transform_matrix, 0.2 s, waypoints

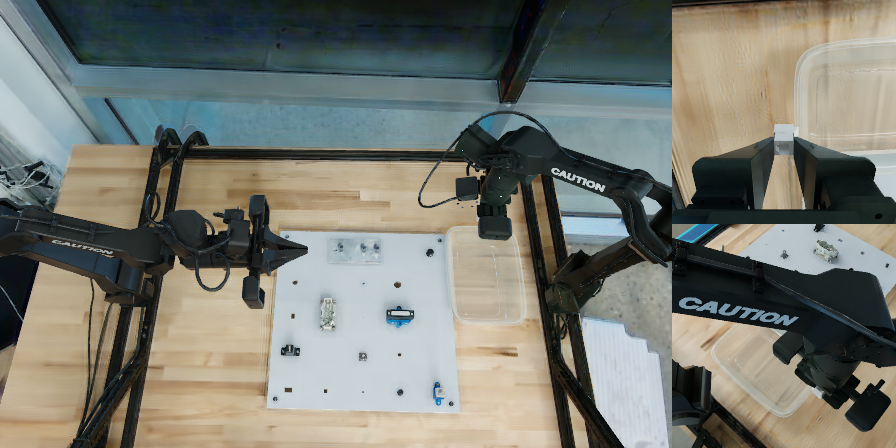R 168 -170 108, -1 1 -100, 6 100 1, 16. Camera 481 294 1052, 1 -41 -91, -100 -2 0
matrix: -0.998 0.058 -0.011 0.168 0.058 0.998 0.007 -0.170 0.011 0.007 -1.000 0.108; gripper: 0.016

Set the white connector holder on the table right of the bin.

matrix: -1.000 0.015 -0.012 0.168 0.015 1.000 0.008 -0.201 0.012 0.008 -1.000 0.091; gripper: 0.000
